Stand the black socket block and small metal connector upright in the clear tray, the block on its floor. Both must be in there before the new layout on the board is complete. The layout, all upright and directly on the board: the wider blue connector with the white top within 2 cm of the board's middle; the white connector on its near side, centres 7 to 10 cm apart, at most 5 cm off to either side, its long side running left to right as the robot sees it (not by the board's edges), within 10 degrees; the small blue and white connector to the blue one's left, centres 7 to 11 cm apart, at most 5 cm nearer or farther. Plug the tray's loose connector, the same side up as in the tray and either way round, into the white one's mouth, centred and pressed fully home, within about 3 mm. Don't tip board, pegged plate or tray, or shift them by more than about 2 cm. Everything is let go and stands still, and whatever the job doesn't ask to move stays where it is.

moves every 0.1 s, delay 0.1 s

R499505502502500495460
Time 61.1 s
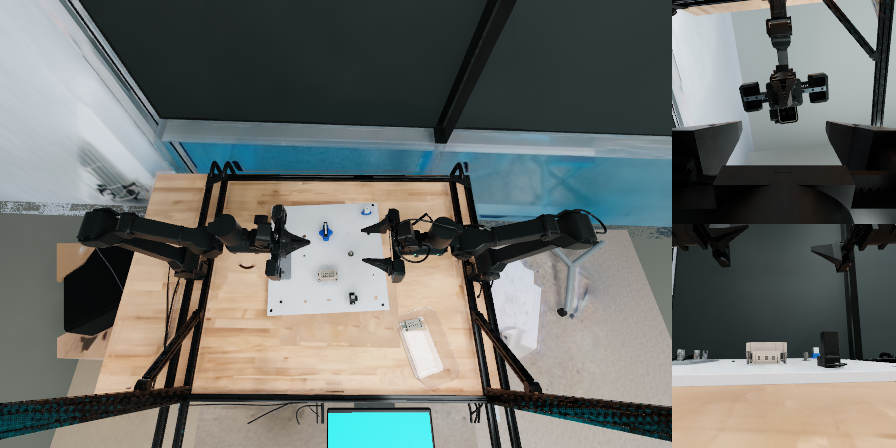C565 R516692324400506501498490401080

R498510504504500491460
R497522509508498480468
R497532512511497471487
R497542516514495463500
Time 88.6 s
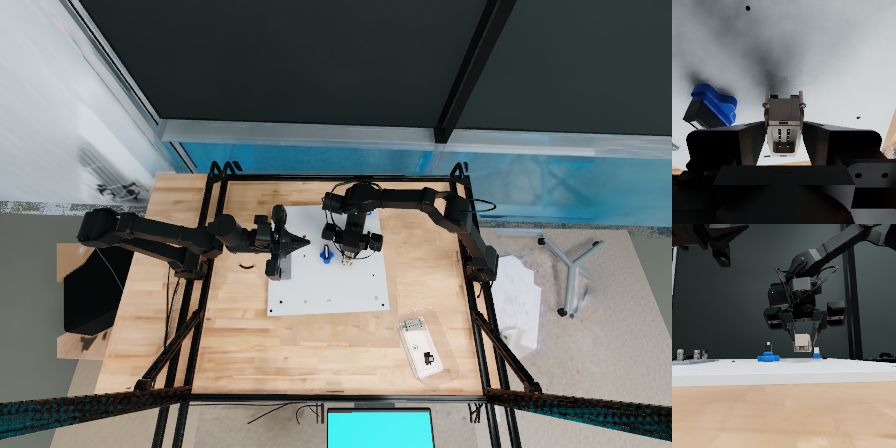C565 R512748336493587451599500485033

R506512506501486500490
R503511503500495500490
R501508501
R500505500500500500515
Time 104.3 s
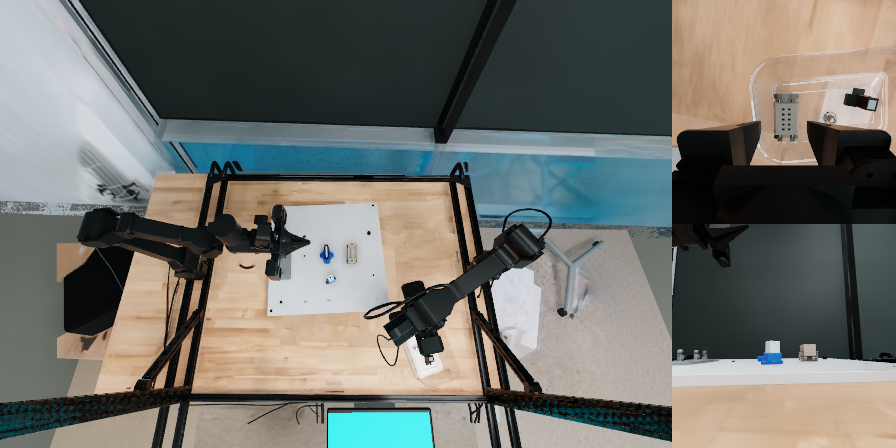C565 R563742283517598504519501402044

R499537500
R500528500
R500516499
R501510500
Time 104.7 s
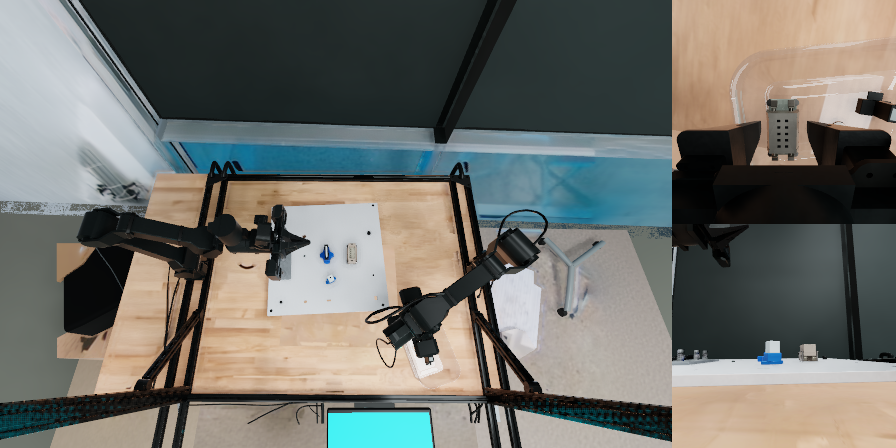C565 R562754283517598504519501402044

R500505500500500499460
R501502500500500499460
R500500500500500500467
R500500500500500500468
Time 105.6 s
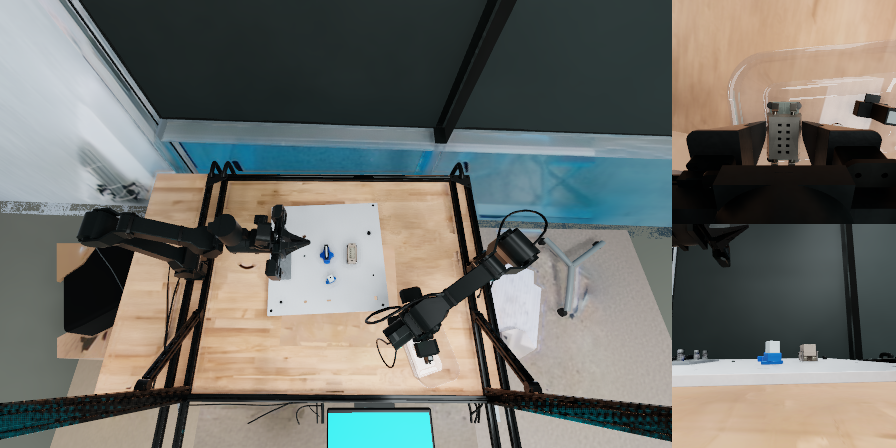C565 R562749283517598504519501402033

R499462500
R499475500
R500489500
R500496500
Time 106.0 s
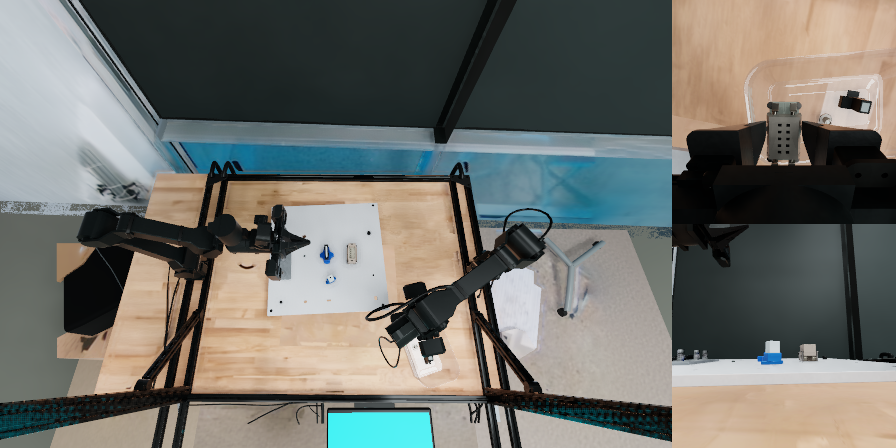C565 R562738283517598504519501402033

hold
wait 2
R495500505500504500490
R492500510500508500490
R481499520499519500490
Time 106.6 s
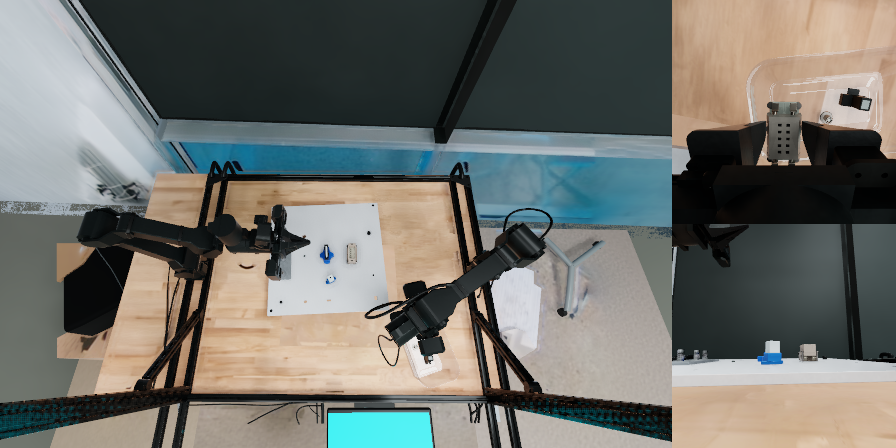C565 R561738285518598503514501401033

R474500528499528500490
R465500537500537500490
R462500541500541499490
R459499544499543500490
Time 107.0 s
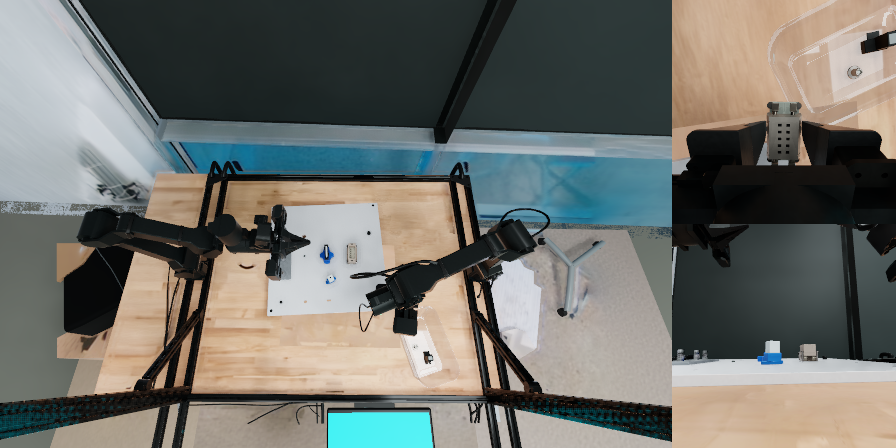C565 R548738299517598495468501405033

R460499544499542500490
R460499543499542500490
R460499543499542500490
R460498544499542500490
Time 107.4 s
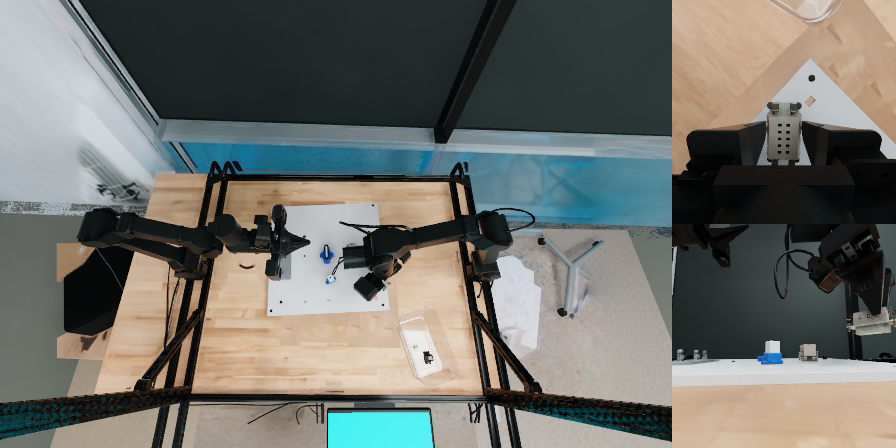C565 R532738316511598486420500440033

R459499544499542500490
R463499540499538500490
R467499535499534500490
R478499524499523500490
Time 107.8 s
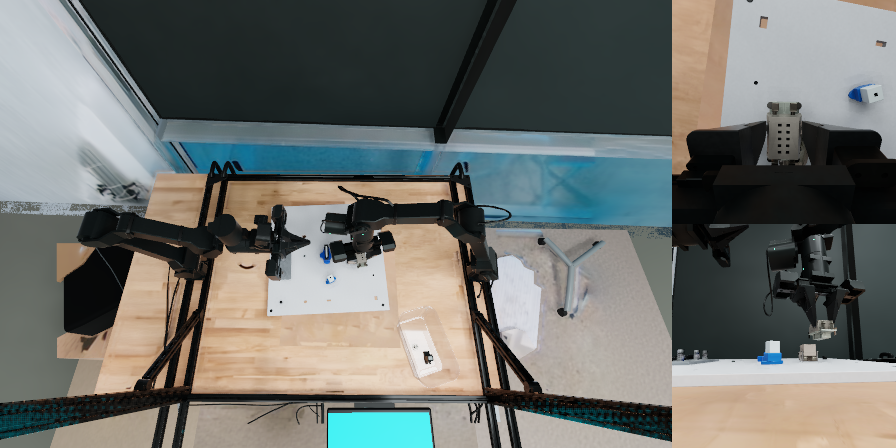C565 R517738332502598482401500488033

R486500515500515500490
R494500506500506499490
R498500502
hold
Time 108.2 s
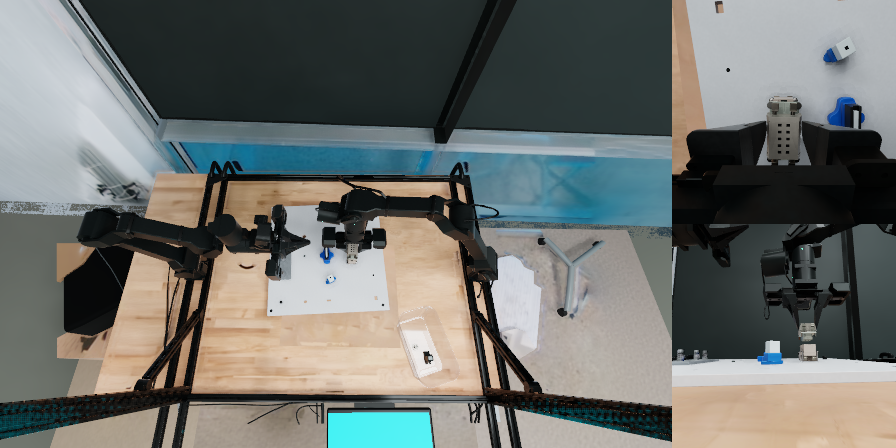C565 R514738335501598482400501502033

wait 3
R499502501
R498505501500499501490
R498504500
R499504500
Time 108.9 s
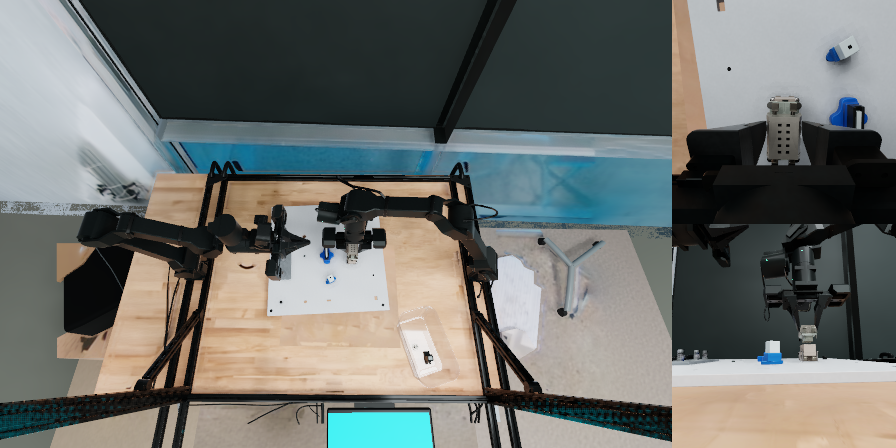C565 R513739335501598482400501501033

R499505500
R500506500
R500504500
R500504500
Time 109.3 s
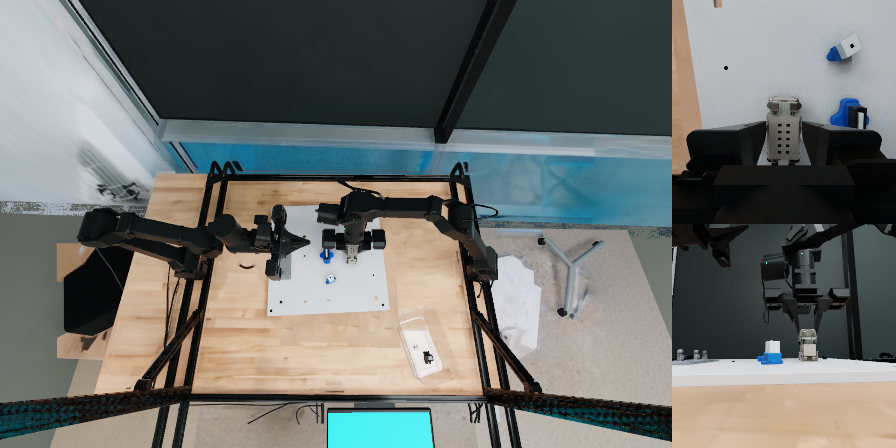C565 R514741335501598482400501501033

R500505500
R500506500
R500505500
R500505500
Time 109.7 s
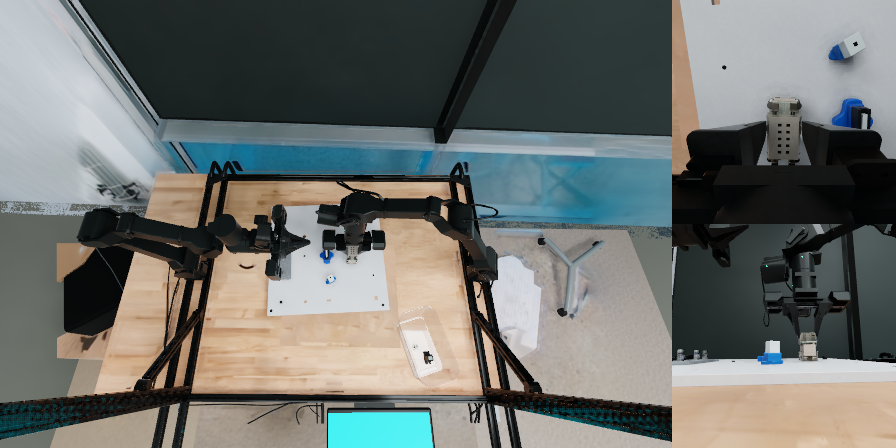C565 R513743336501598482400501501033

R500505500
R500506500
R500506500
R500500500
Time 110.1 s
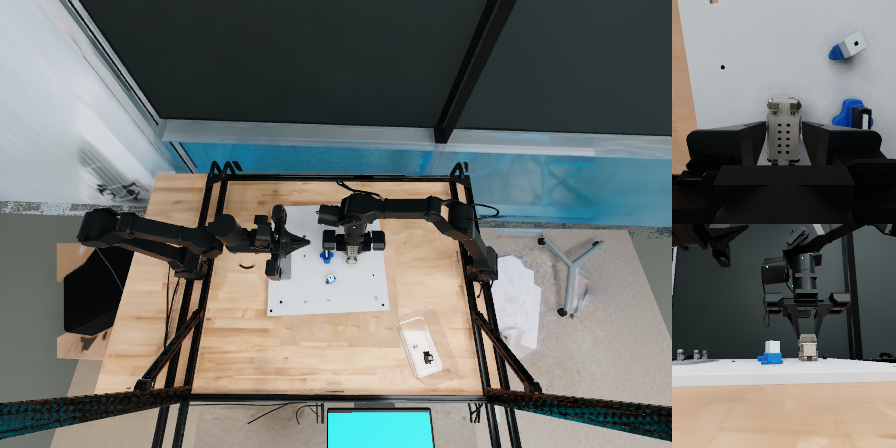C565 R513743335500598482400500501033

R500500500
R499502500
R500502500
hold
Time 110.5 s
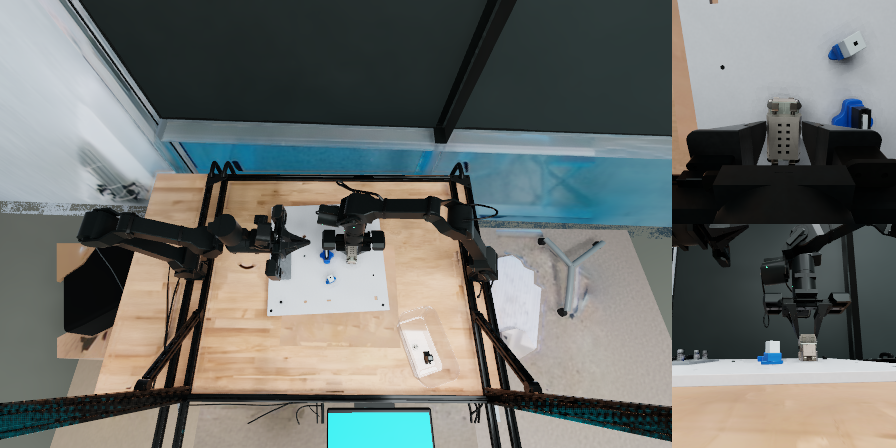C565 R513743336500598482400500501033

R500501499500500501516
R500502499500500500516
R500497500500500500514
R500489500
R502476501
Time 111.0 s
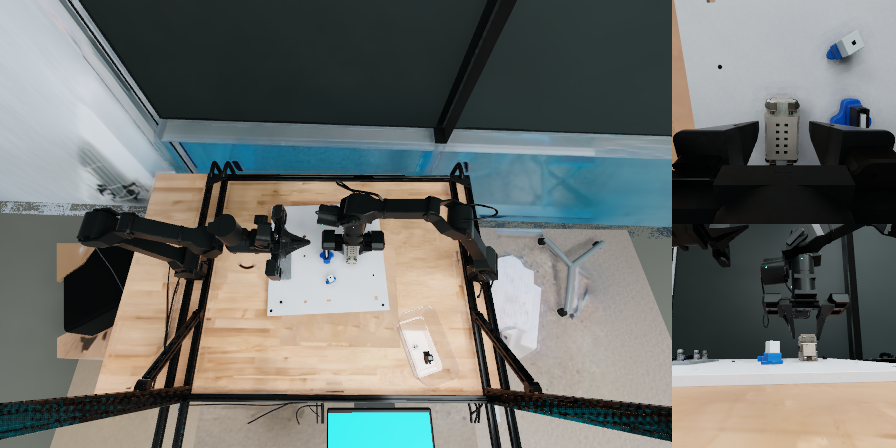C565 R513742336500598482400500501048

R504466503501500500500
R512464516506500500500
R519468529510500500500
R522477535511501500500
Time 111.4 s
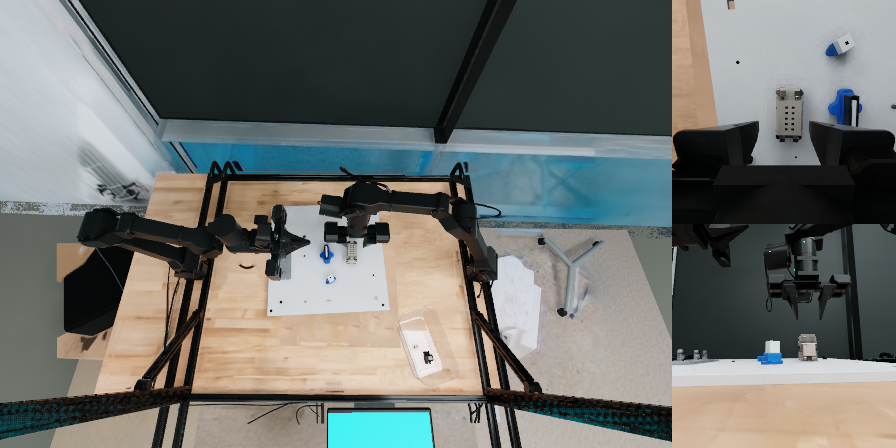C565 R517729341500599488400500501048

R523485535511501499500
R517492525508500499500
R511494516505500500500
R504497506
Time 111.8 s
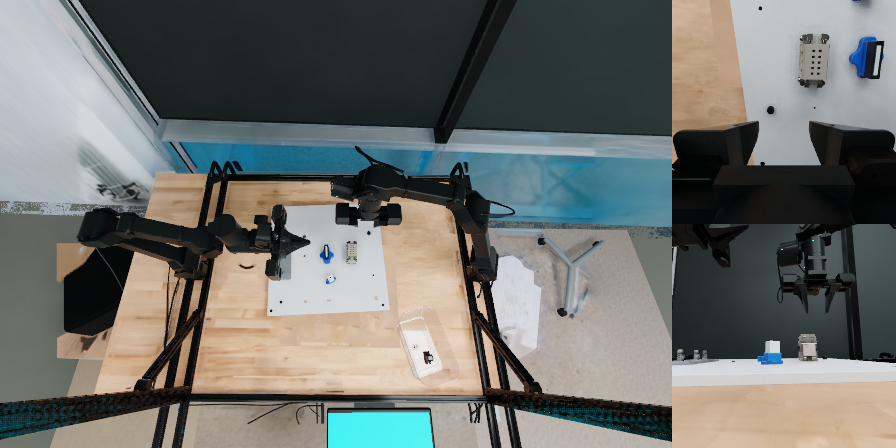C565 R524724352501600499400501501048

R501499502
hold
hold
hold
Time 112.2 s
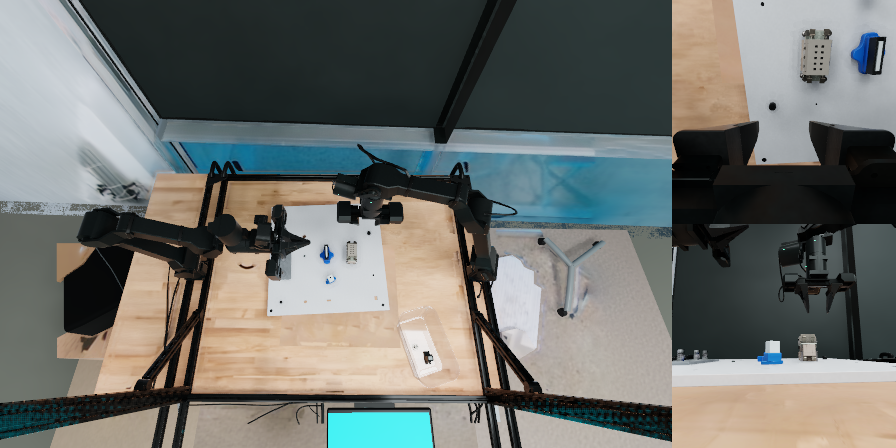C565 R524724352500600499400500501048

hold
hold
hold
hold
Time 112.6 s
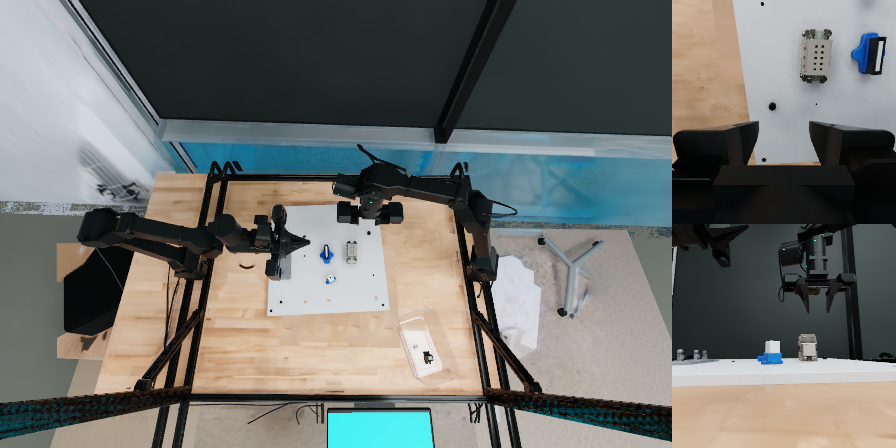C565 R524724352500600499400500501048

hold
hold
hold
hold
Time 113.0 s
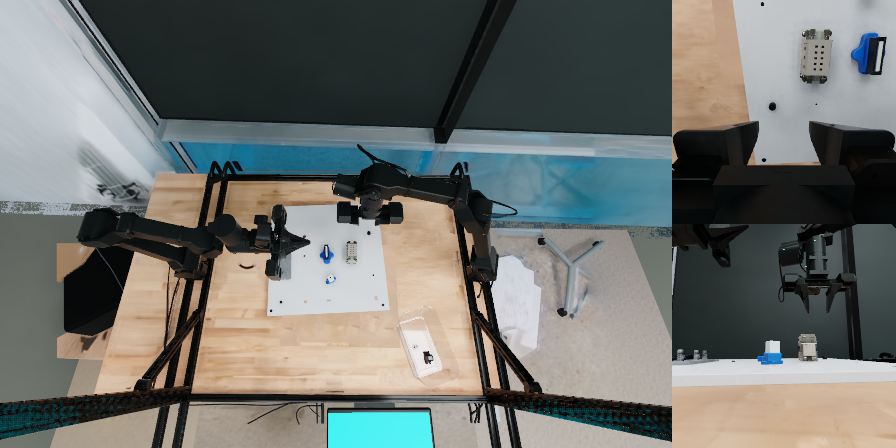C565 R524724352500600500400500501048

hold
hold
hold
hold
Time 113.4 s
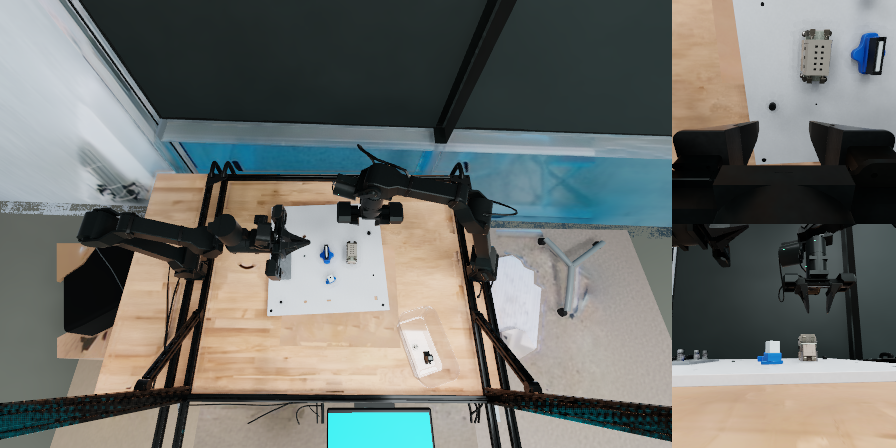C565 R524724352500600500400500501048

done
